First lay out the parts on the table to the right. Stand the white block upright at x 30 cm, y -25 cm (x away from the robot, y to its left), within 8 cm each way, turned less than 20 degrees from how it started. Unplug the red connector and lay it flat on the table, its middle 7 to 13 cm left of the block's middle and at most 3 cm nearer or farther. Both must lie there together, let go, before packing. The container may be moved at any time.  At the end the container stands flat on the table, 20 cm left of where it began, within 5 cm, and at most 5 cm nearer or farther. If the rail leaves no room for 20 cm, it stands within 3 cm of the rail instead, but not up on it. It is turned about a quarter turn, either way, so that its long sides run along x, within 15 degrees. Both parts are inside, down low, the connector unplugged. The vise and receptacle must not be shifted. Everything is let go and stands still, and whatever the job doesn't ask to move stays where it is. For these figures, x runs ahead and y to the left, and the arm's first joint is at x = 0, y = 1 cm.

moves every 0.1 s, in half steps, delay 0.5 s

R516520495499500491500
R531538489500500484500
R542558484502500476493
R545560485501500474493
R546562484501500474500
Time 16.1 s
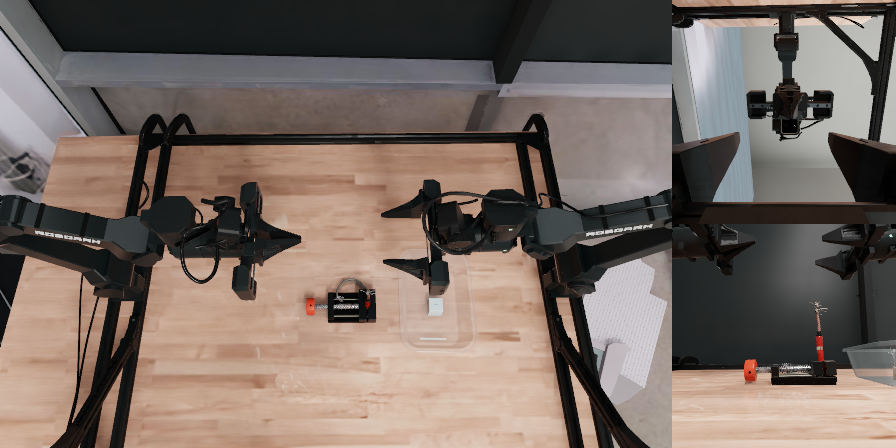C566 R518688324400508499501498400080

R530540491500500484500
R532540490501500483495
R539550488501500478495
R547564481500498472500
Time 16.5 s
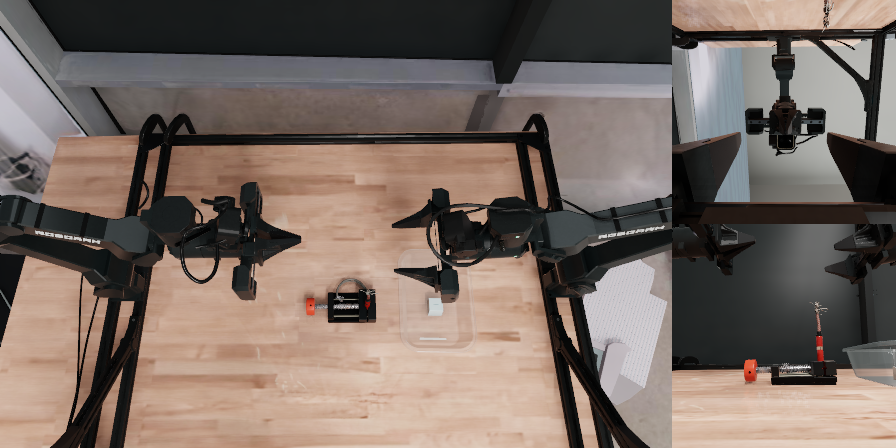C566 R524695322402519498502498400076

R533544489500500481500
R533542489500500481500
R541552487500500477500
R548562483501500474500
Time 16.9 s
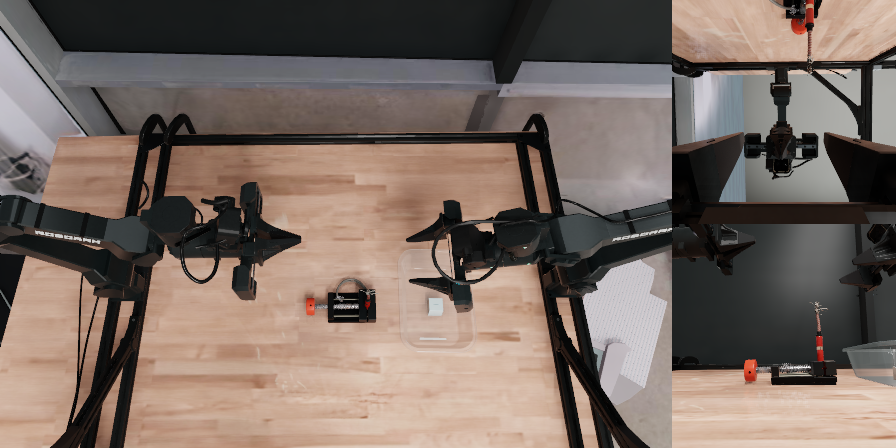C566 R532704319405532498502499400071

R535544488500500481500
R532540490500500484492
R532540490500500484492
R532542488501500483495
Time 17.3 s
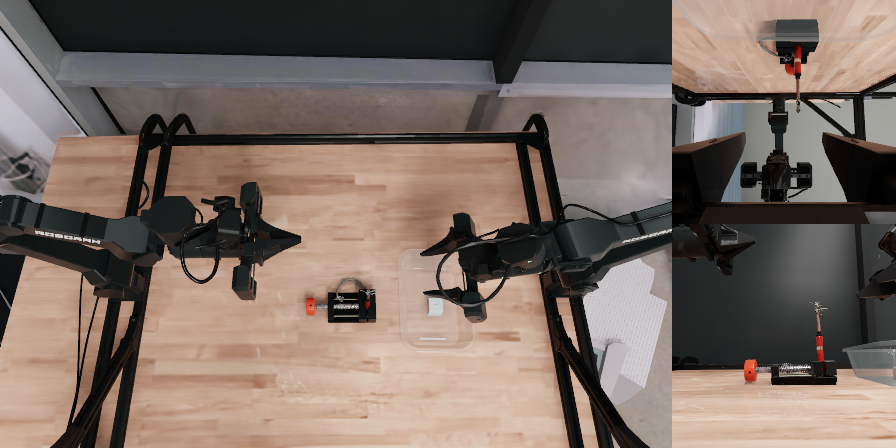C566 R540714316411546498502499400069

R525532492501502486500
R520526495500500488500
R515520498500500493500
R511516496500500493500
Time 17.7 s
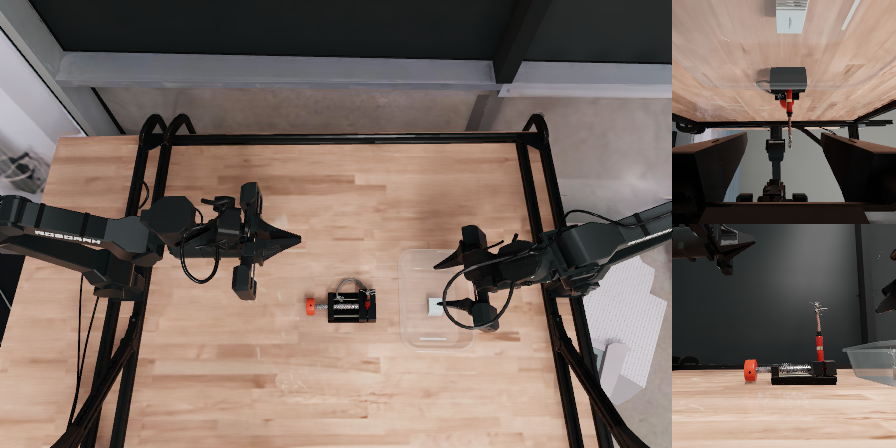C566 R547723314418558497502498400064

R511514496500500493500
R510512497501500495500
R508512498501500495500
R509512499
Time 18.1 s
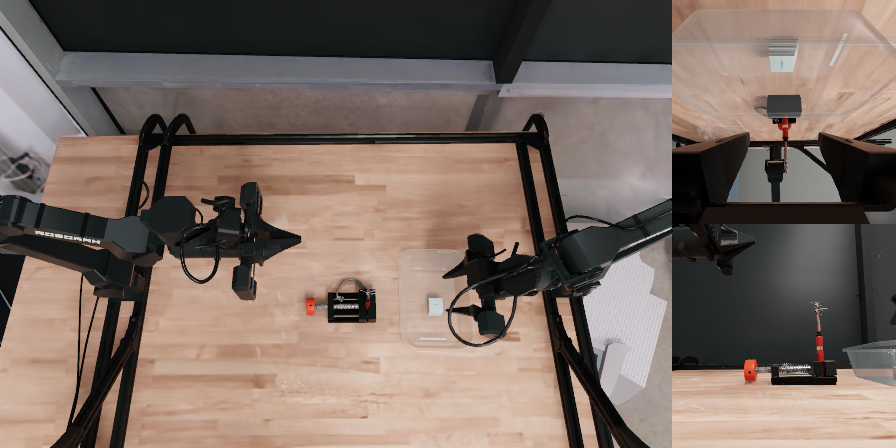C566 R552729312424565498501498400062

R509510499500500496500
R510512497
R506510499
R503506501
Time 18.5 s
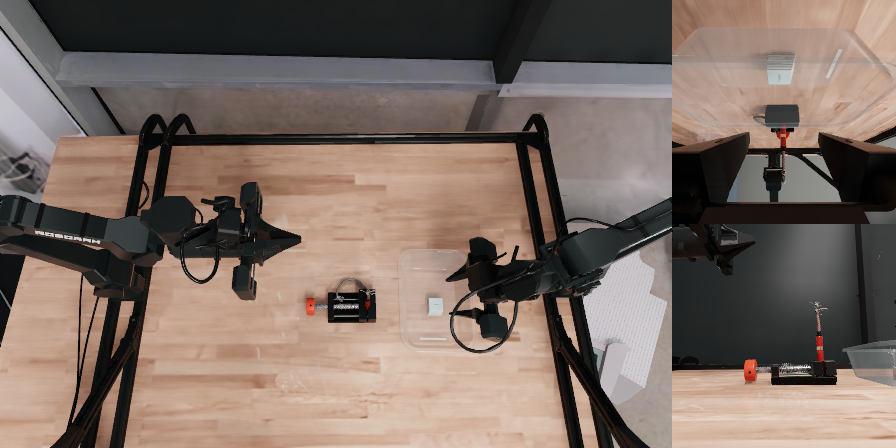C566 R554731311426567498502499400062

R501500502
hold
hold
hold
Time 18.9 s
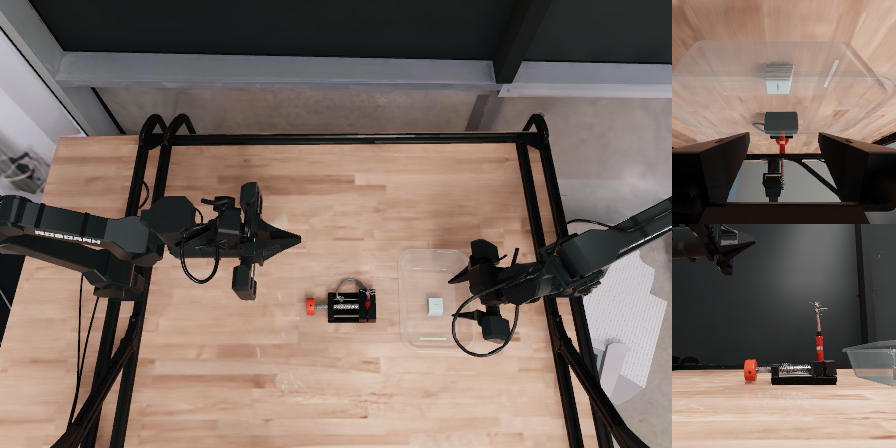C566 R556733311428569498502498400062

hold
R497506499501500490500
R496512500501500483500
R492518502501500474500
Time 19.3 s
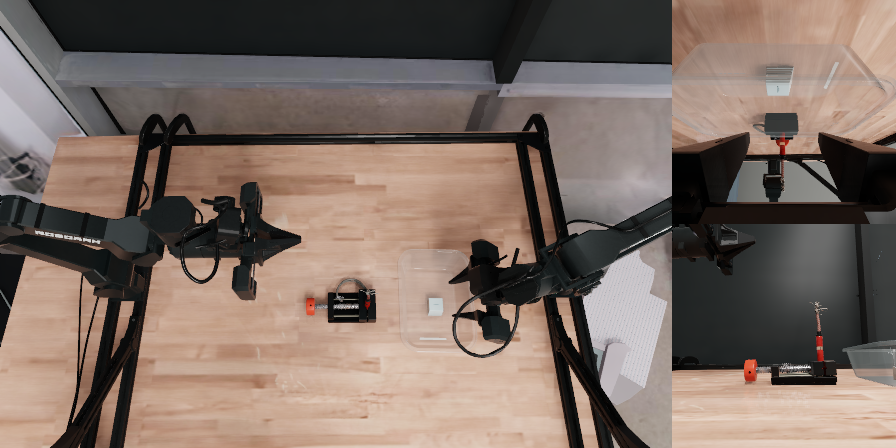C566 R556733311428569498502498400062

R489524502501500467500
R489526502501500462500
R489528502500500461500
R489532502500500461500
R489536502501500462500
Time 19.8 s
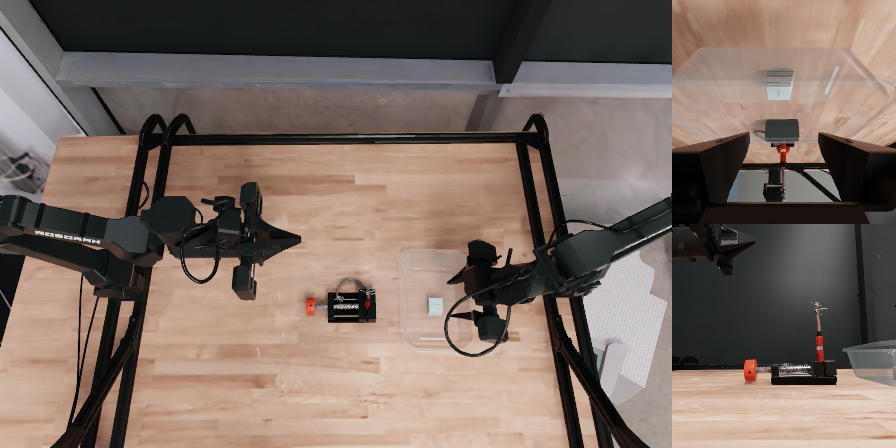C566 R555735311434575498501499400062

R489542502501500467500
R489546502500500472500
R493544500500500481500
R497540499500500488500
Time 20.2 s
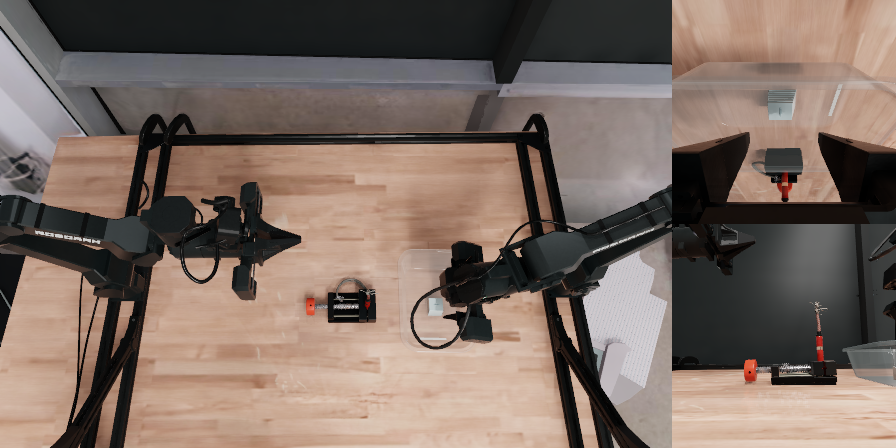C566 R553740311455589499500498400062

R497522499500498496460
R499508503499500498460
R503502501500500500460
R502502499500500500470
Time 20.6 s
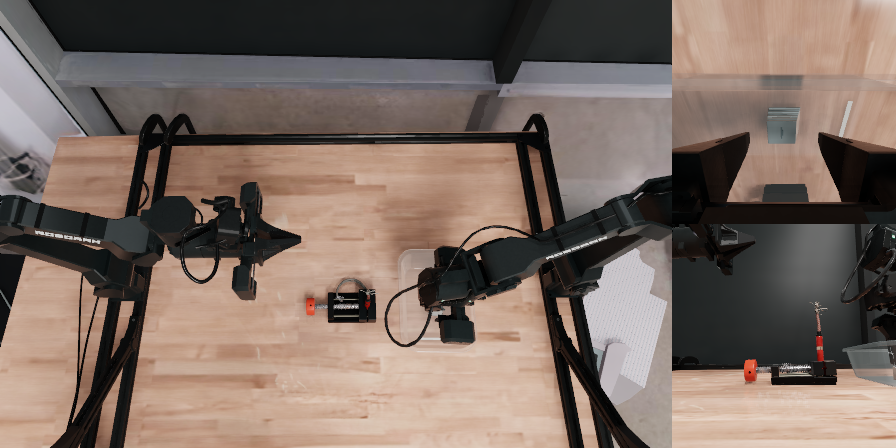C566 R552749312475597499499499400062

R500500500500500500471
R500502500500500500471
R501480502
R502458499
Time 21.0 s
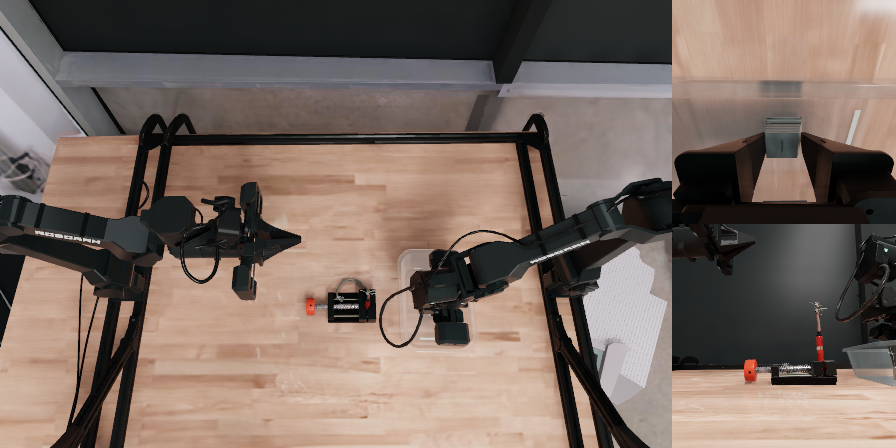C566 R551753312478598499500499400030

R500432500
R503420501
R500430500
R500452500
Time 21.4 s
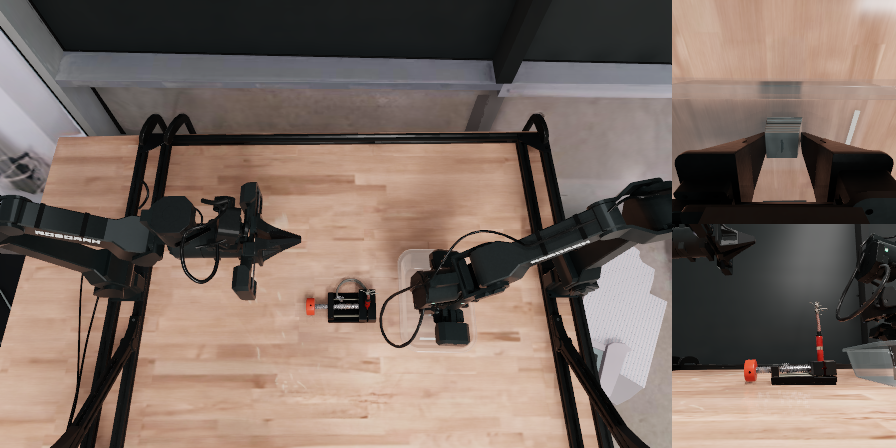C566 R551752312478598499500499400030

R501478502
R500492500
hold
hold
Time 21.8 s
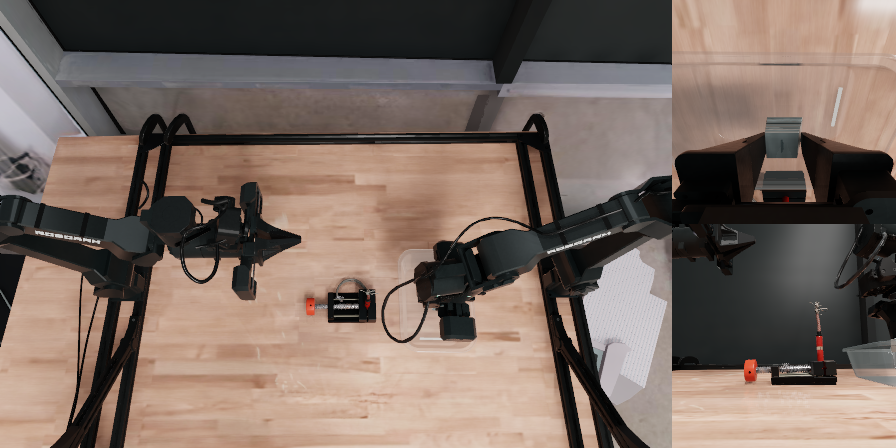C566 R551739312478598499500499400030

hold
hold
R498500524
R494500548
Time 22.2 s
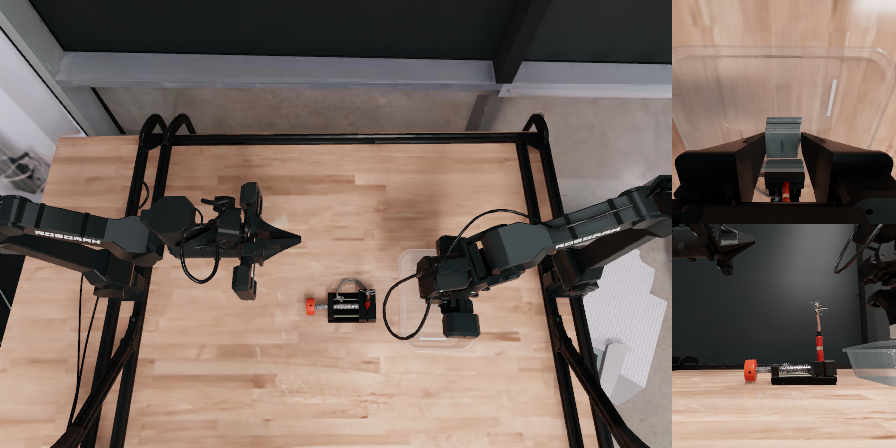C566 R551735312478598499500499400030

R493498565
R490498569
R491498573
R493498546
R493498546
R491498559
R489496574502500499490
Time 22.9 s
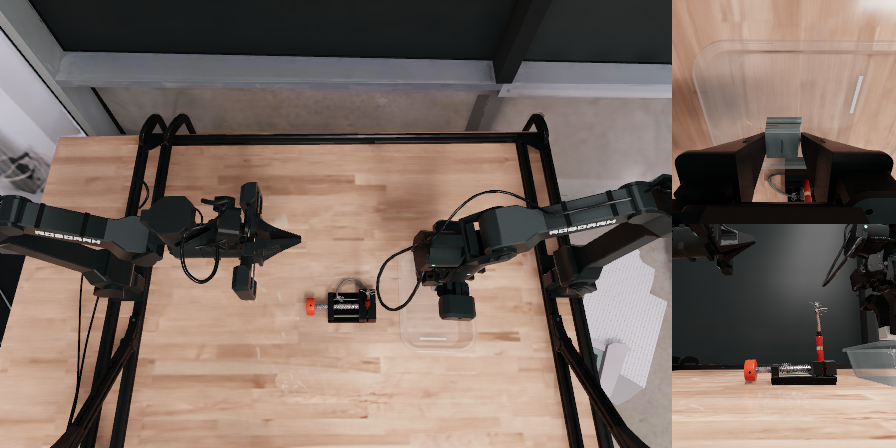C566 R550734322478598499500499400030

R492498549
R495502550
R492506561
R489506574
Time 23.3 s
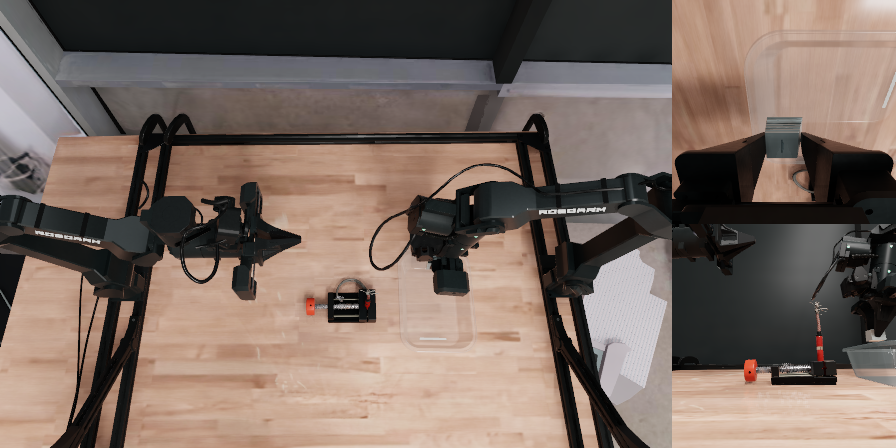C566 R548734333478598499499498400030

R492506549
R494512548
R493518558
R491522571
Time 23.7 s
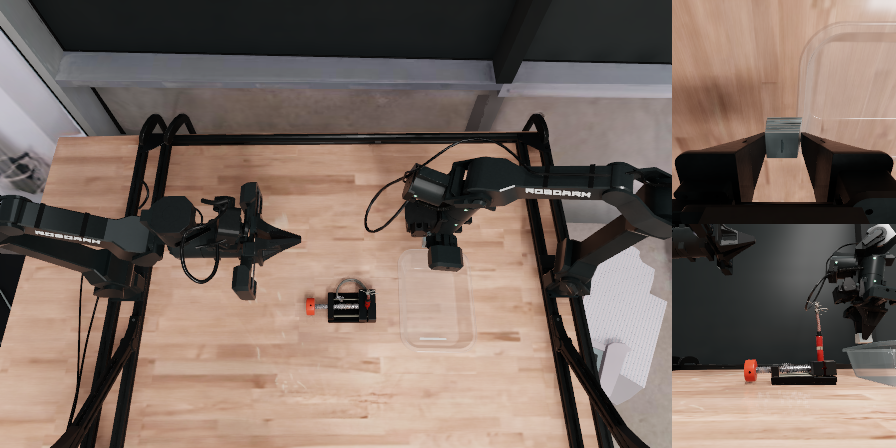C566 R547734345479598499499499400030

R494514548
R493516546503500501490
R491522559
R491526571
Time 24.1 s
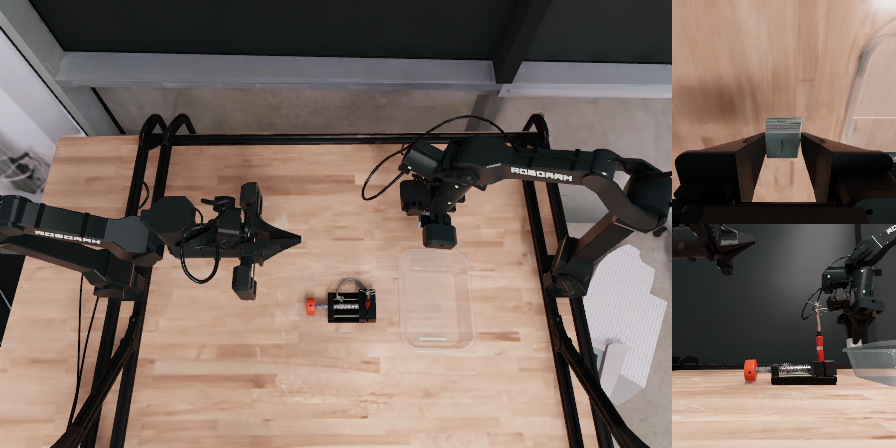C566 R545736356479598499499499400030

R494516548
R496520535
R496524533
R497526534
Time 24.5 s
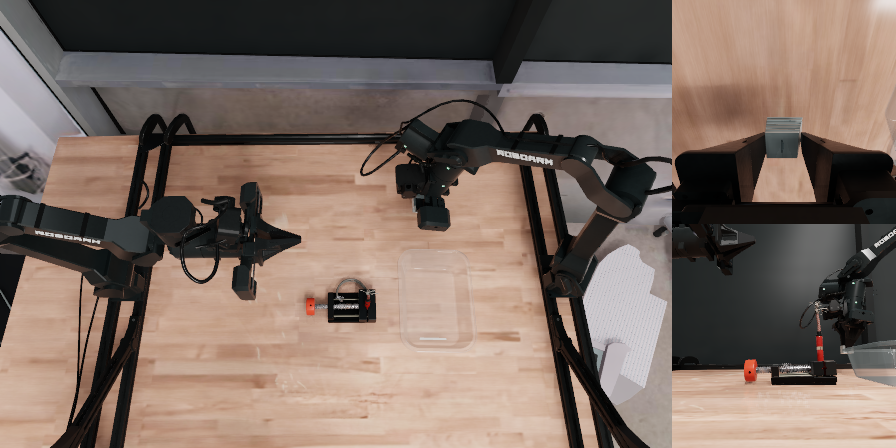C566 R544740368479598500500499400030

R496520528
R497516523
R498508513
R498508508
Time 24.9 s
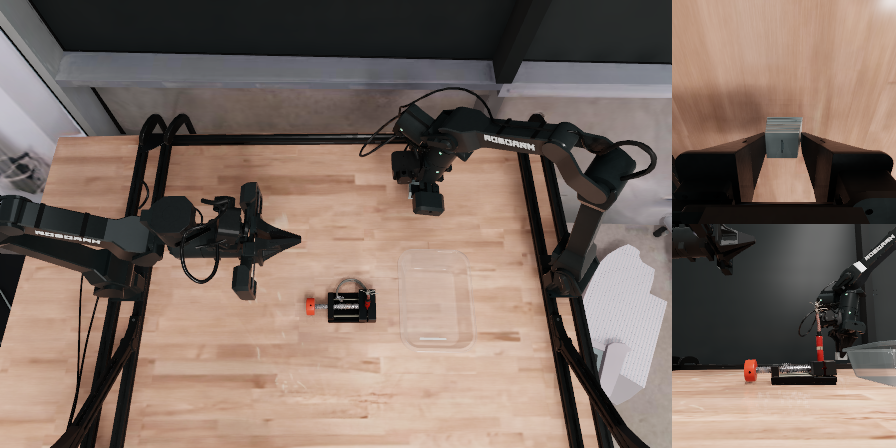C566 R543745377479598500500500400030

R498510508
R498512508
R500512507
R499510505
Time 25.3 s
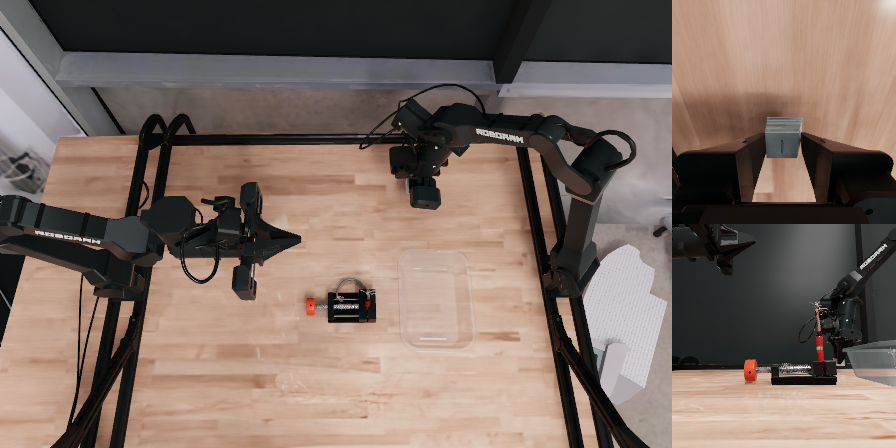C566 R542749382479598500500500400030

R499510505
R499510505
R499506503
R500502500
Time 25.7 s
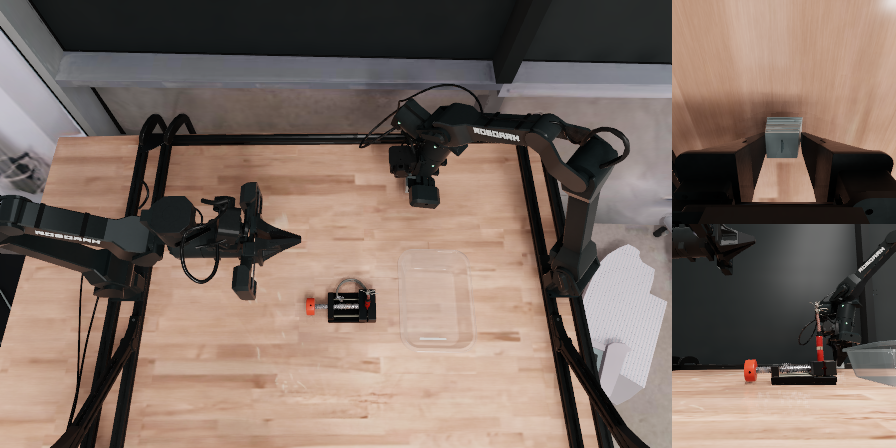C566 R542751384479598500500500400030

hold
hold
R500500500500500500520
R500500500500500500521
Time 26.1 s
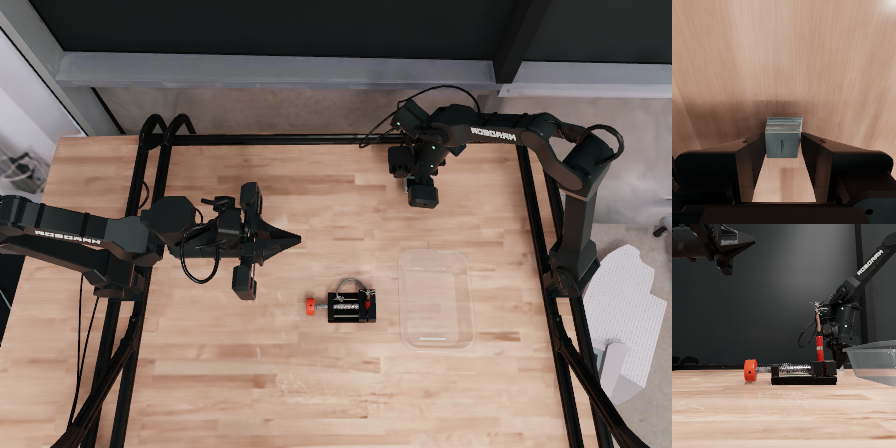C566 R542753385478598500500500400030

R500500500500500500518
hold
hold
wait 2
R500478500
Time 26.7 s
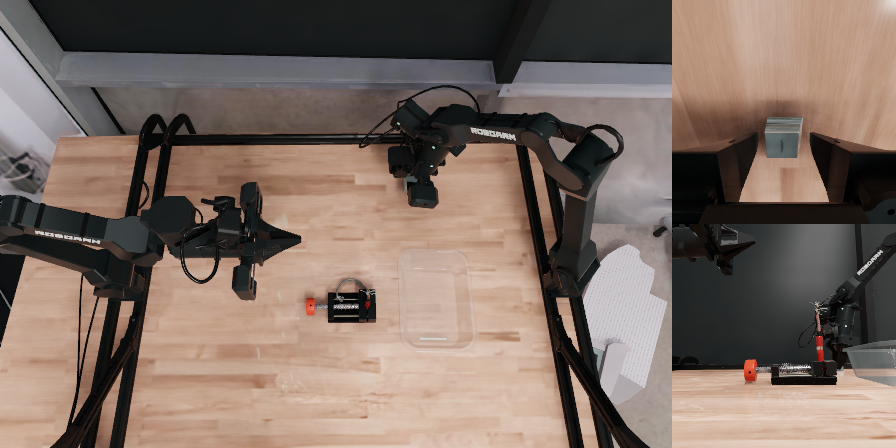C566 R542753385478598500500500400047

R502454499
R497432479500492512500
R493422457501486521500
R487440440499482529500
R489464432497480530500
R494486455497486518500
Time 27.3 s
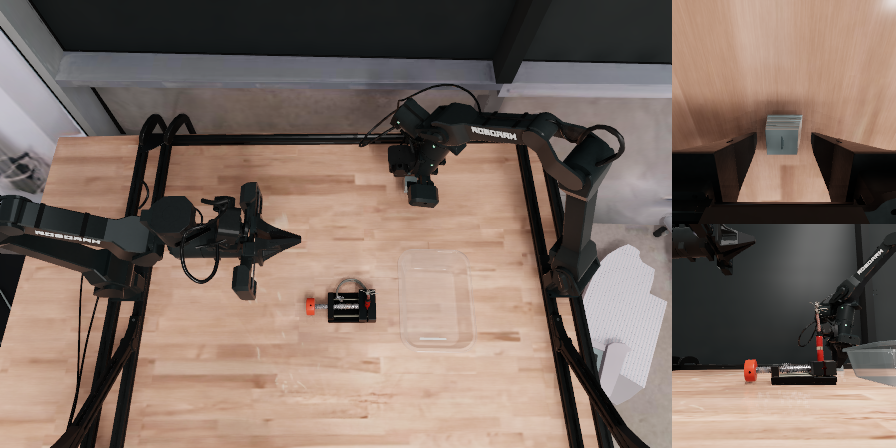C566 R542750385478598500500499400049

R491486454498486520494
R486482441497482525494
R488488453496486521500
R489490455495488519500
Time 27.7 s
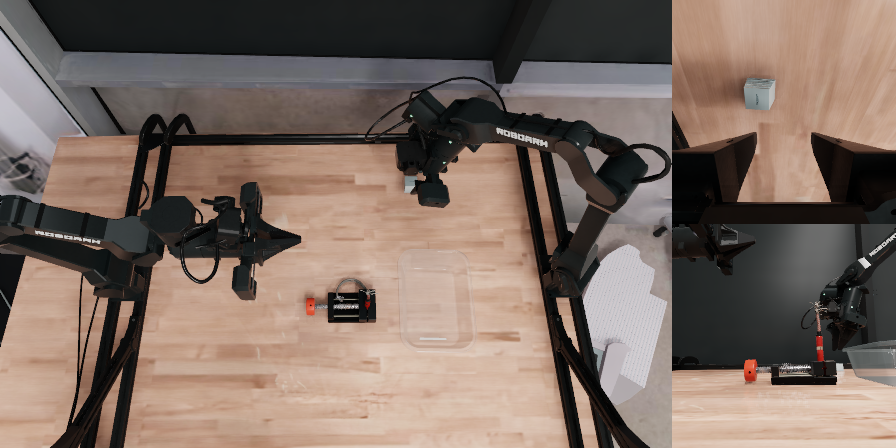C566 R540738376465593496509499400049

R487488440494484525500
R488490449495486519500
R487492452495486519500
R483490440493484523500
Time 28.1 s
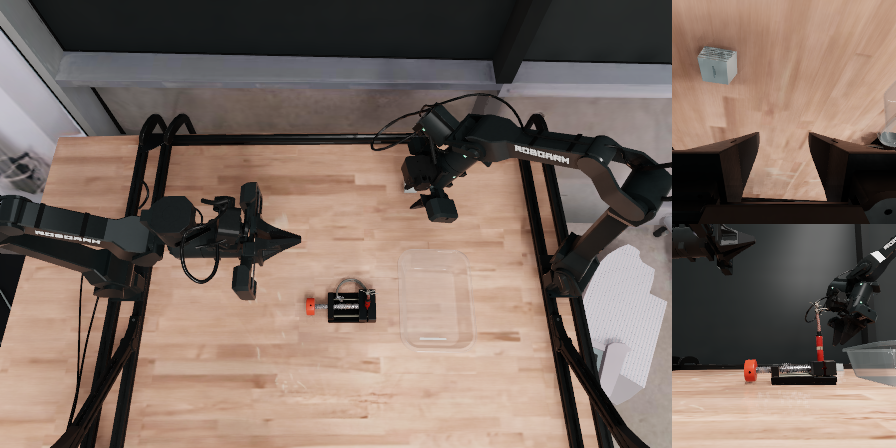C566 R538734366451587489520499402044

R484492447494486520500
R483496445492486519500
R481498437491484520500
R482498439491484520500
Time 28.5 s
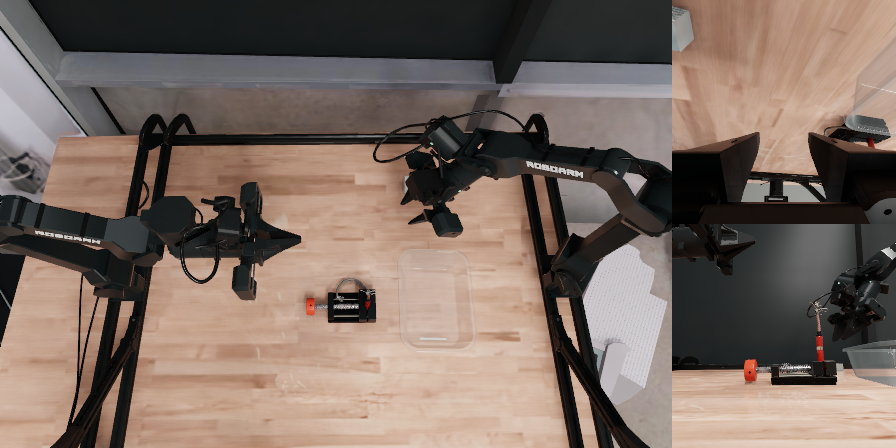C566 R536733356441579482529500404044

R478498441491486520500
R475498436491484520500
R477500435490484518500
R482502443490486515500
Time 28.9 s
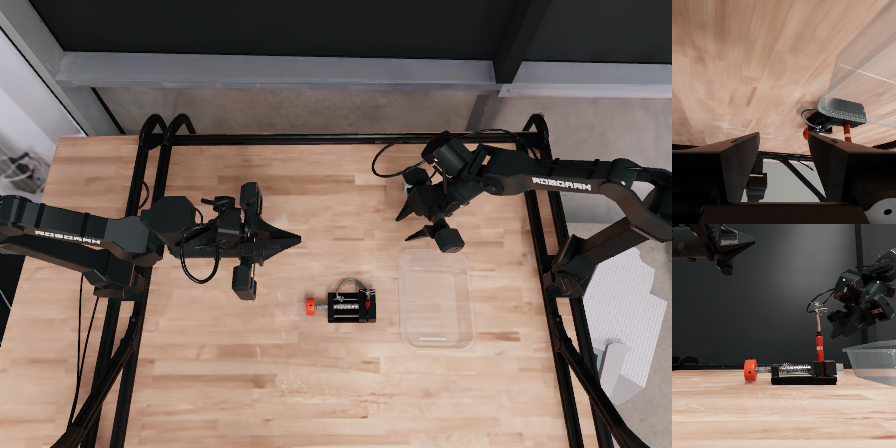C566 R532731344433569472539500408044

R484502451491490512500
R486502462493492511500
R489500469493492509500
R492502475496494505500
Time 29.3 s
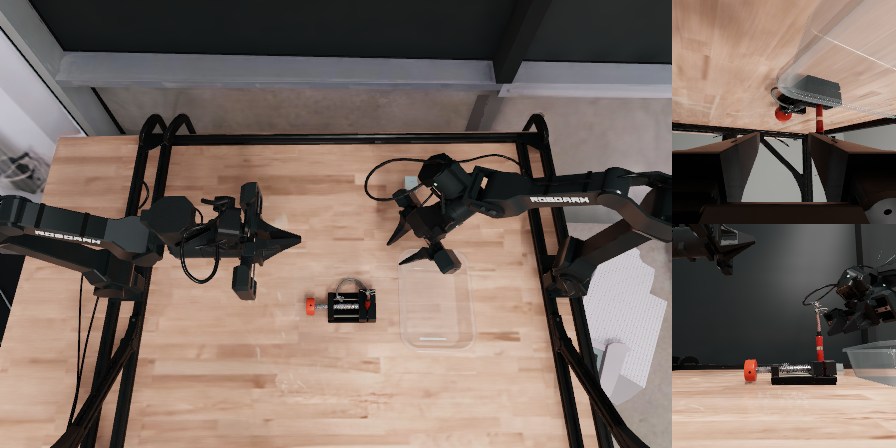C566 R528731331428557460549500413044

R494500483498496504500
R496502486498498504500
R494500490498498504500
R496502489
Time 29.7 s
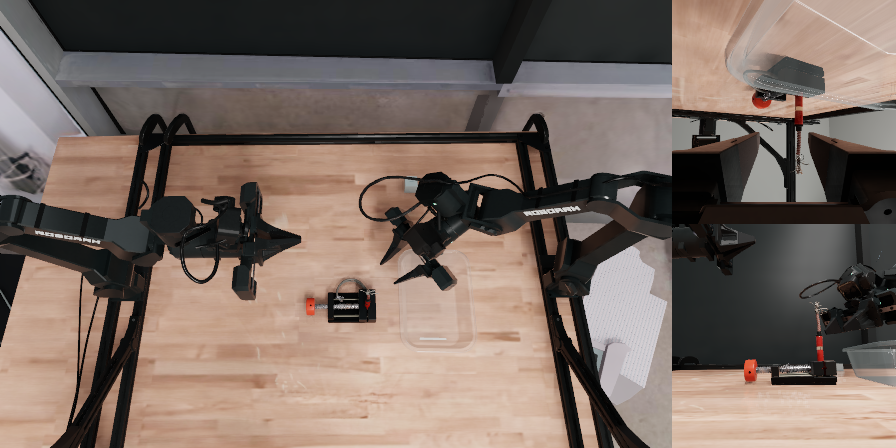C566 R525731322427548451555500417044

R496500489498498504500
R496498489498496504500
R496500489
R498500492
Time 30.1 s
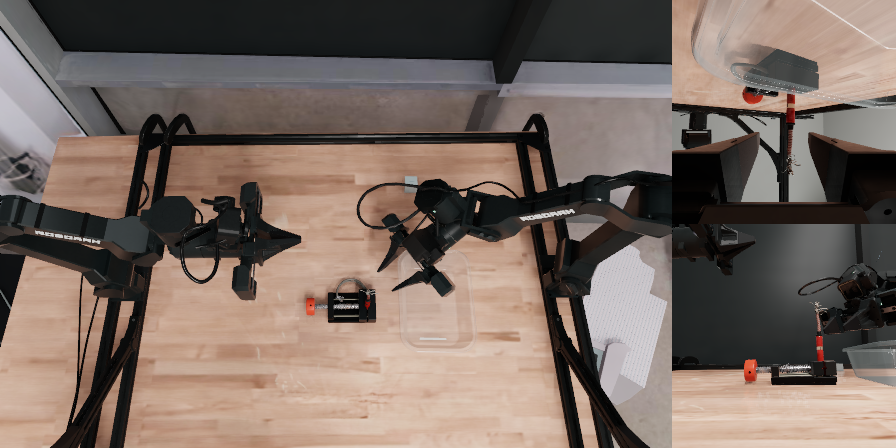C566 R523731318427545448558500418044

hold
hold
hold
hold
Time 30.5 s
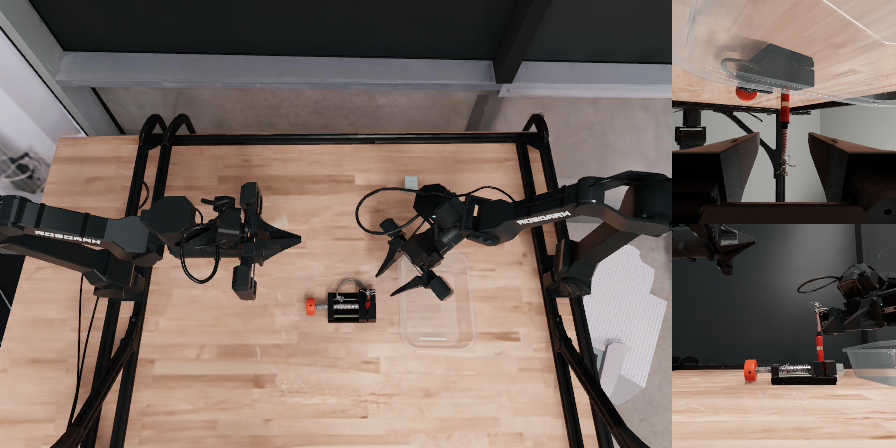C566 R523732316427543446559500419044

hold
R487506494499500503500
R476512484
R469516476
R466516474
R470514478
R475514482
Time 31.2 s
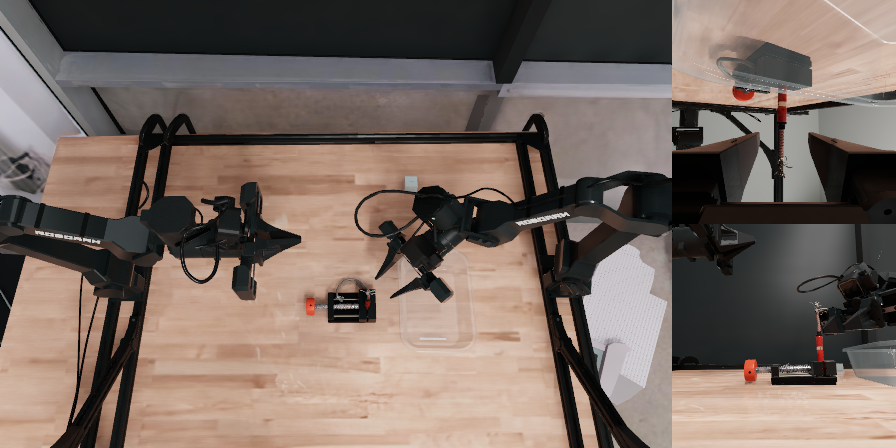C566 R522732315427542446560500420044

R488508491498500501460
R495502499498500501460
R500500500500500500469
R499500498500500500489
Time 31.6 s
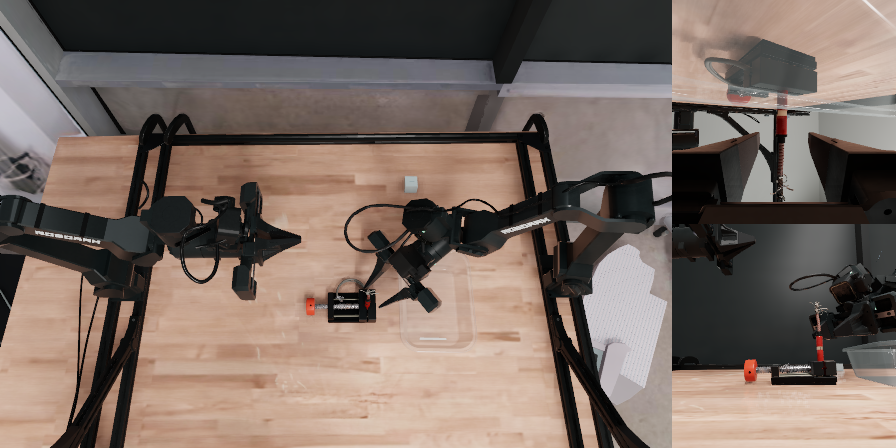C566 R516735311427542446560500420044

R501502497499500498489
R502502499499500498489
R502502503
R500502507
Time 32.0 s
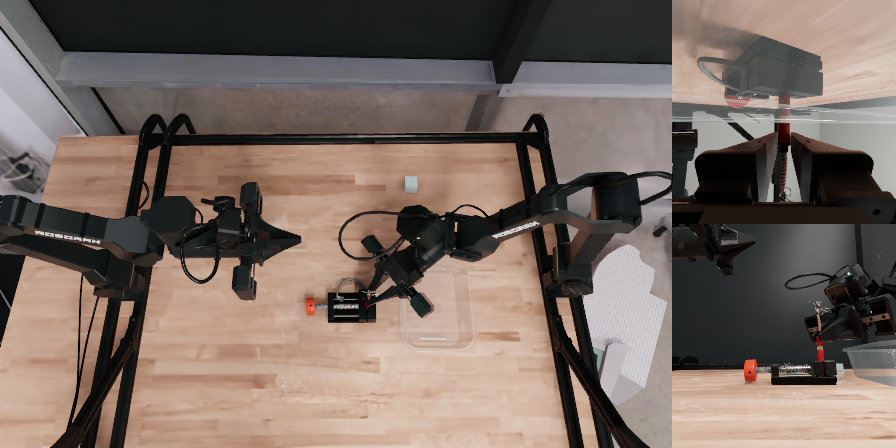C566 R514736309426541446559500420011

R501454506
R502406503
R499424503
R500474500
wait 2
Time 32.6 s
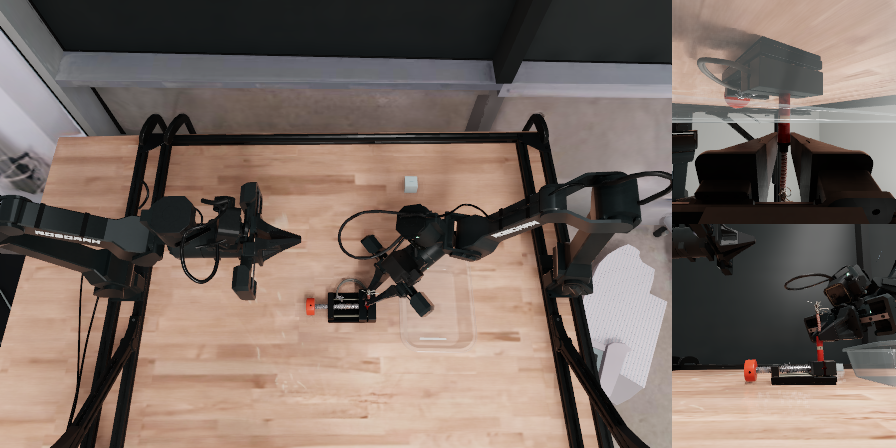C566 R514735310427541445560499420011

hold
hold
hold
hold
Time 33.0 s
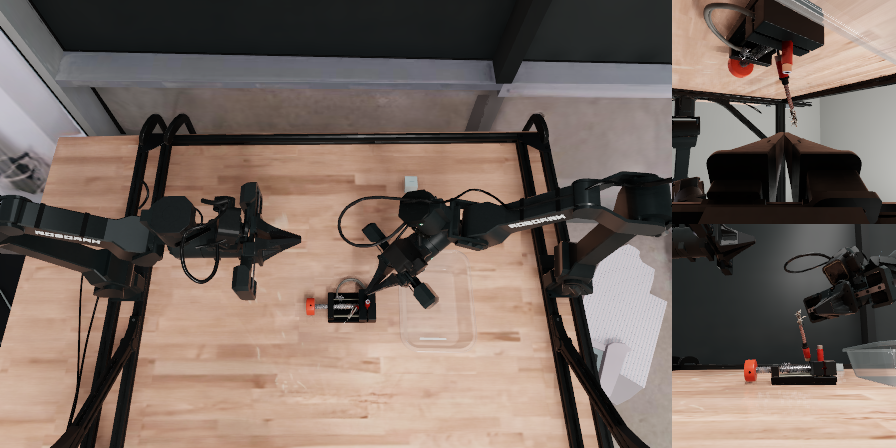C566 R514724310427541446559499419000

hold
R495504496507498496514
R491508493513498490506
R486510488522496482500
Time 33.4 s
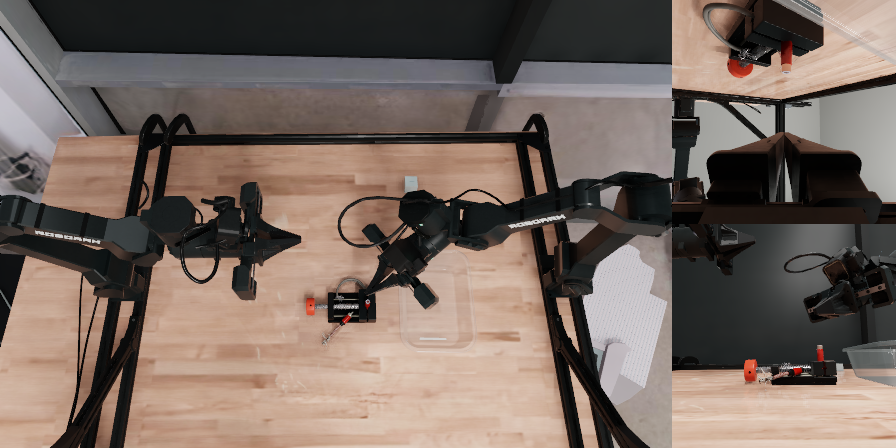C566 R514724310427541446559499419000

R484516484528494476500
R482518483531492474505
R481516484531492474505
R481516484532494476505
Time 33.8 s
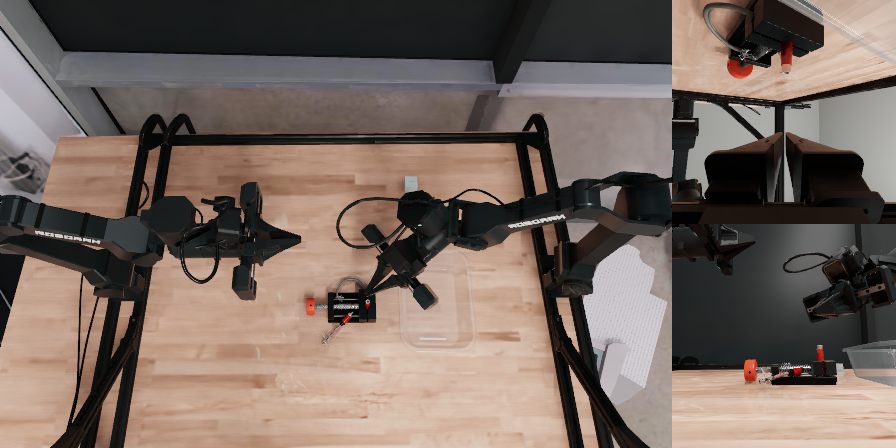C566 R513725310428544446560500420005

R481516484533496478500
R481518484535496477500
R481516484535496477500
R481516484535498477506
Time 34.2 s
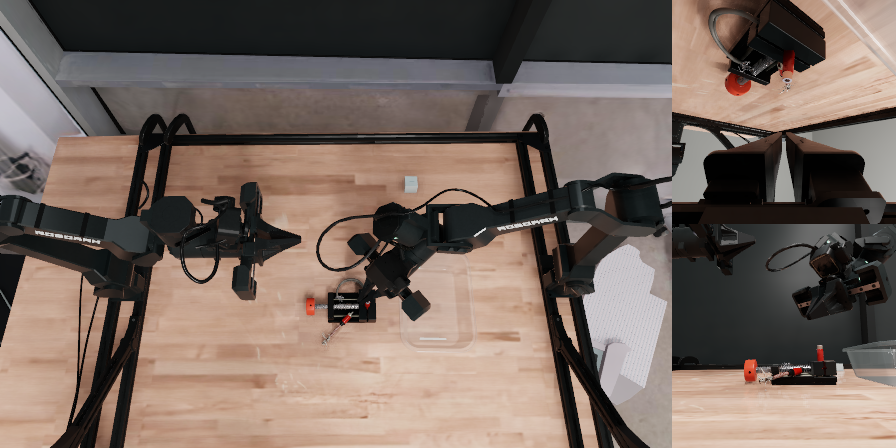C566 R510728307439564454564505423004

R481514484533498478506
R481516484534498479506
R481518484536498478500
R482522485537500480500
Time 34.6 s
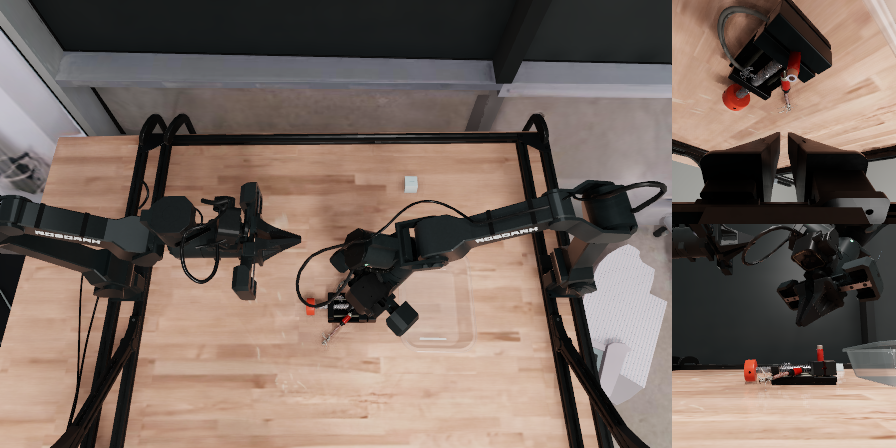C566 R507732304453583469568512428006

R483524487537502480500
R484534489535504481500
R484542489535506484500
R488550496524504490500
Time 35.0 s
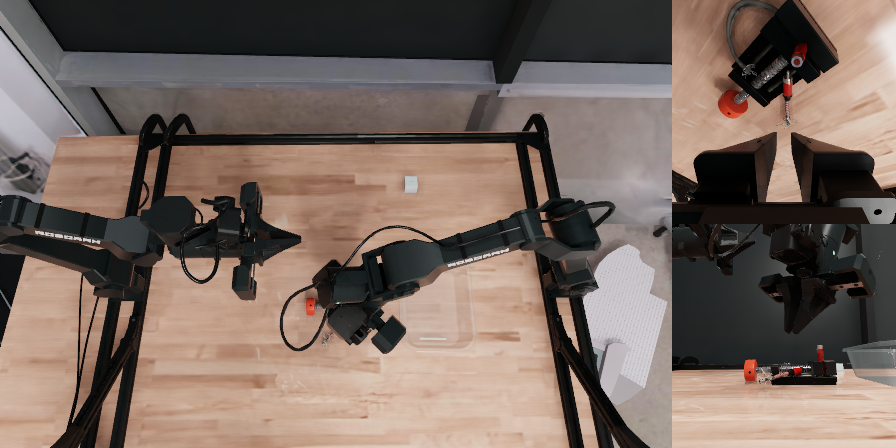C566 R503736300467594489572518433013

R495554499515504493500
R497542499506502499500
R497532499
R499516498500500500486
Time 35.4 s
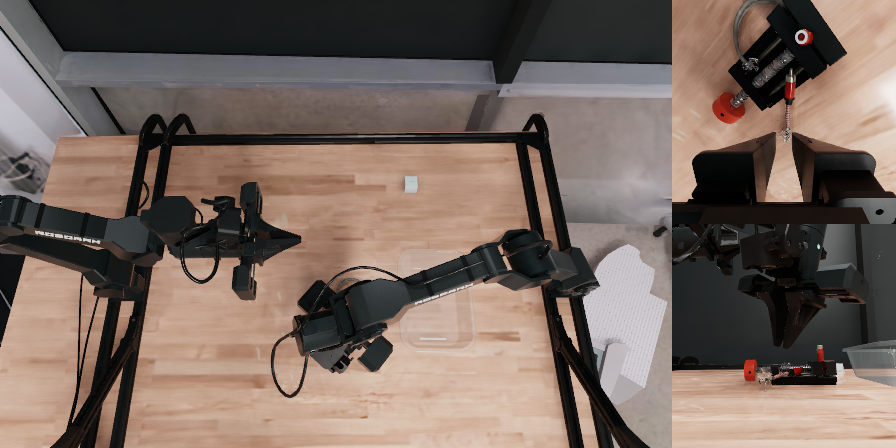C566 R500742298480597514575524438013

R500506500499500498486
R500500500500500500495
hold
hold
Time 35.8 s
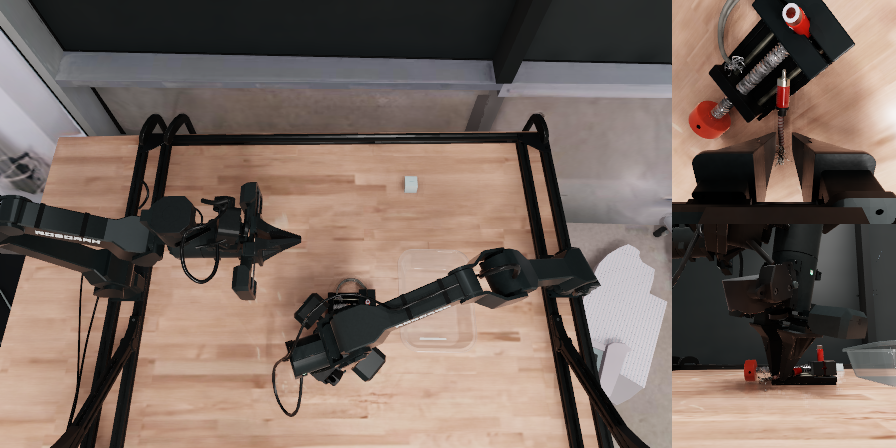C566 R499751298484596524574527439013

hold
R500482500
R502464499
R503438501492498502496
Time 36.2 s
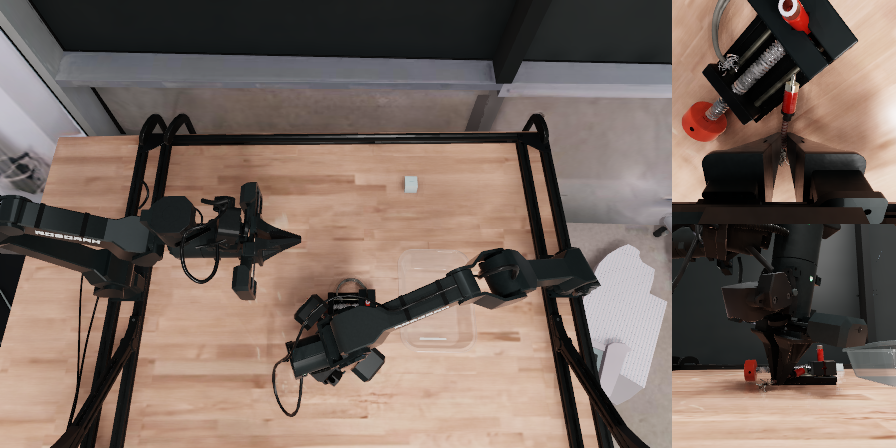C566 R499753298485596524574527439004

R504420500487498506496
R506420499481496507496
R510426497476494507496
R509448499480494505496
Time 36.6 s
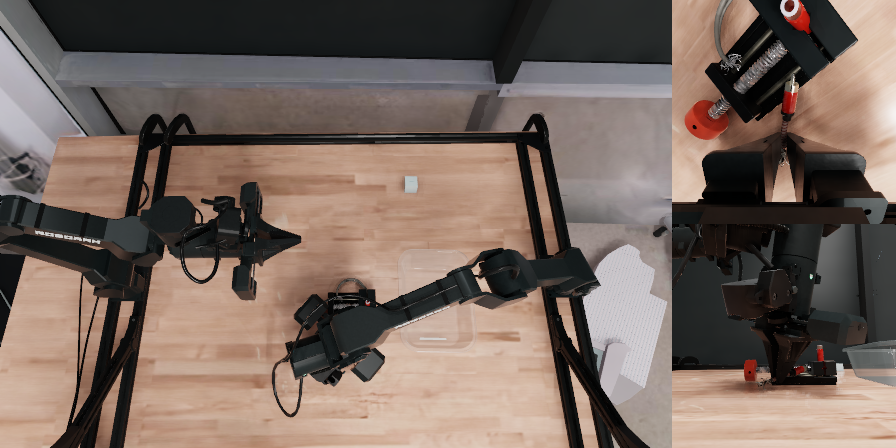C566 R499751298484596524574527439004

R506464499486496504496
R503484498
R502496499
hold
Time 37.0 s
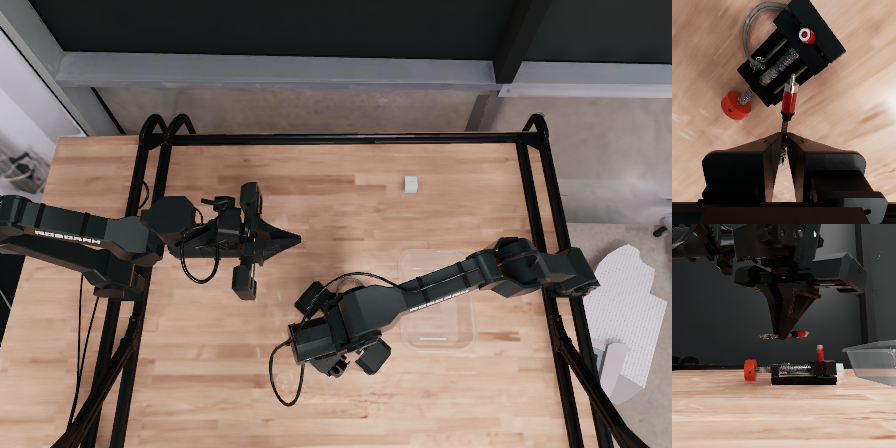C566 R500736297481597515575524438004

hold
hold
hold
R508492514496506500496
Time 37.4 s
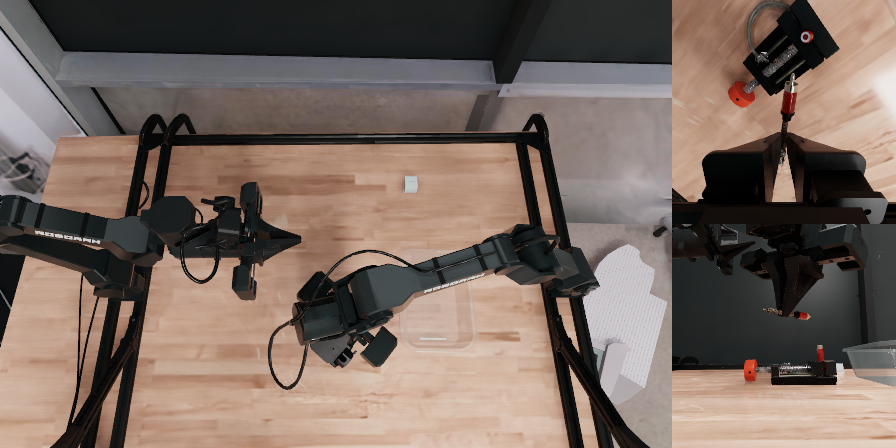C566 R501730297478597506575521438004

R516484530491512501496
R527480549487518501496
R532478558485524502496
R531484551485522502496
R532492553490522499496
R535498558492522498496
R538502563493524497496
